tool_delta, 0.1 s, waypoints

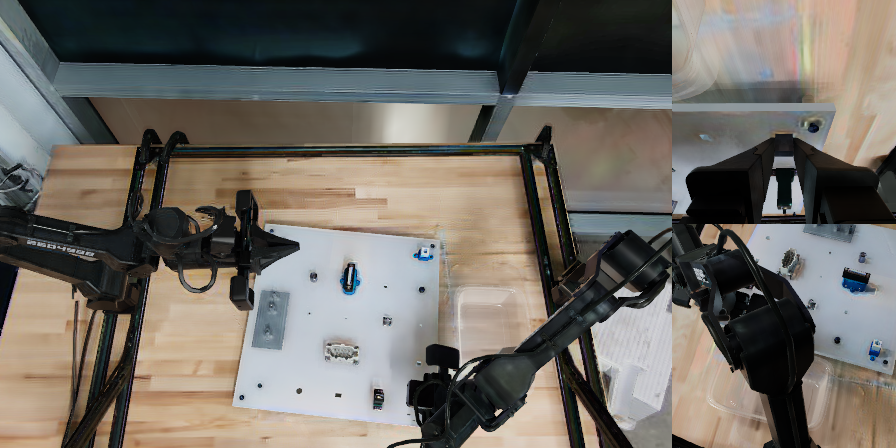R 153 998 99, -41 91 4, -11 -1 -99, 16. Camera 1043, 0 91 42, 100 0 0

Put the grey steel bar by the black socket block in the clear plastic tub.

R491500479502501500484
